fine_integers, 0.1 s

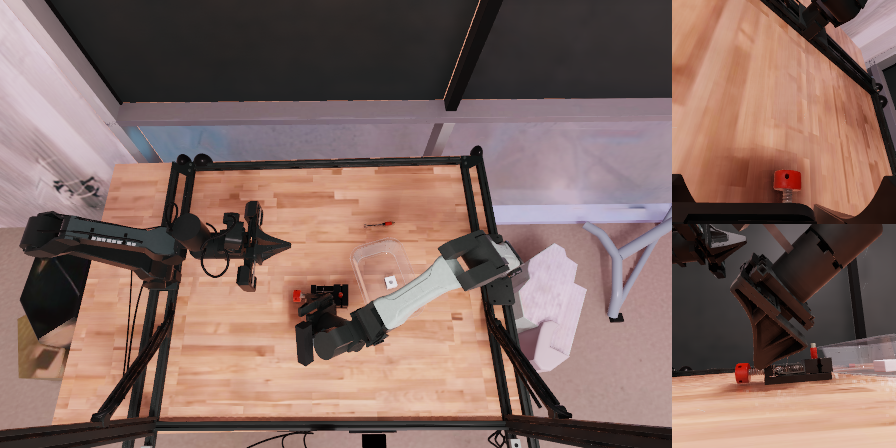R 504 102 51, 75 -41 -52, 3 -76 65, 55. Camera 447 323 1062, -1 -41 -91, -100 1 1
50413,10202,5099,22653,4109,10120,5479

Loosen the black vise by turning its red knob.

50525,10005,5359,22591,3954,10144,5491
